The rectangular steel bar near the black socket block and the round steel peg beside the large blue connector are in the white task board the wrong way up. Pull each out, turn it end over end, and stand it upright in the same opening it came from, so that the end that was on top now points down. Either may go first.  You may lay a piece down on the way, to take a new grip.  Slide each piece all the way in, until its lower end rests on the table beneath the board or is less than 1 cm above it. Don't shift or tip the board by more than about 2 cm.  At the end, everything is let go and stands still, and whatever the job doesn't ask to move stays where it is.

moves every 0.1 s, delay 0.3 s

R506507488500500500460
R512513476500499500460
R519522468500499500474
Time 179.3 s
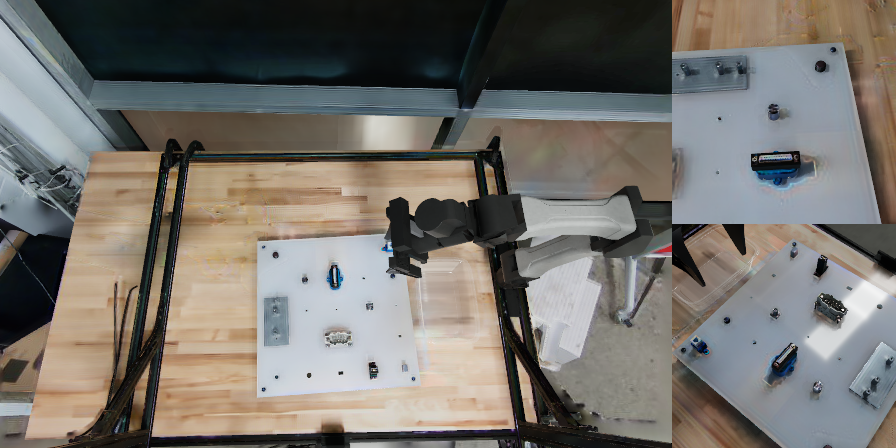C568 R531713316427568498499501600073

R517525478500501497500
R517529481500503496509
R517529478501503496500
R522533470501502496500
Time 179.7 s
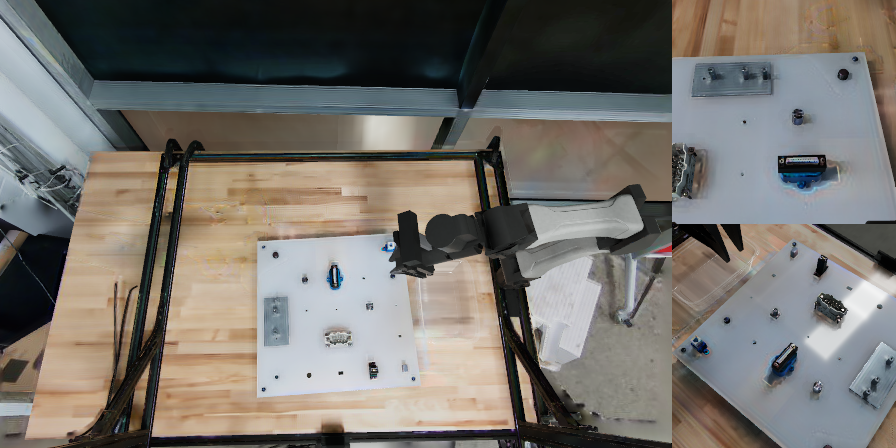C568 R533713308424565495495501600030

R516526481501503497500
R516526483501504497500
R517527480501504498500
R521531472501503498500
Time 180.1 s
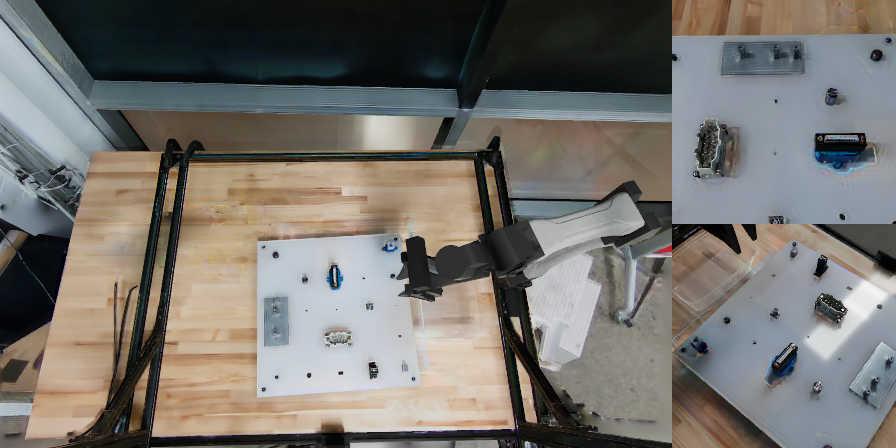C568 R538719299425566494493501600034

R516527483501504497500
R516526485501504498500
R516528481502504499500
R521533473502502498500
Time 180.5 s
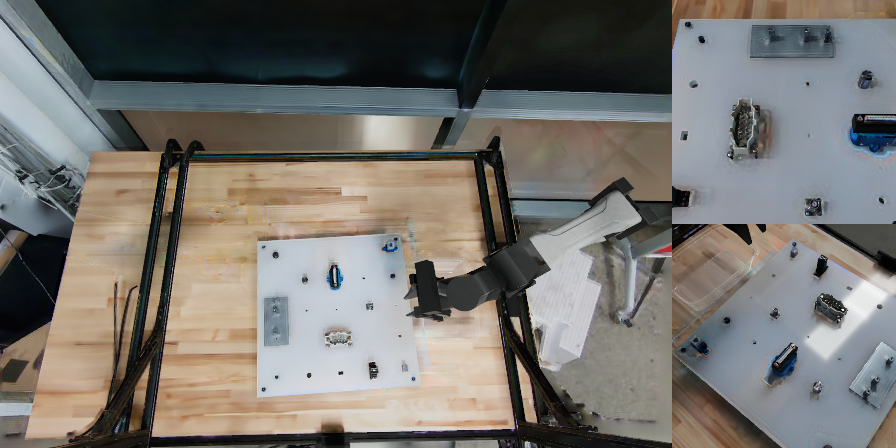C568 R542724289425566493492502600034

R516528484502504497500
R514530485503505497500
R516533481503504497500
R519536475504502497500
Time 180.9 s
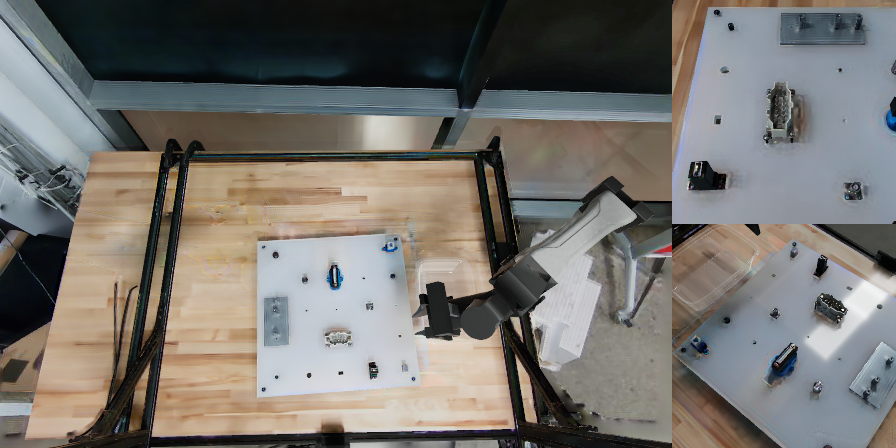C568 R547727280424564491490503599034

R516532485504503497500
R513528489503504498500
R511526492503504498500
R511527491504503498500
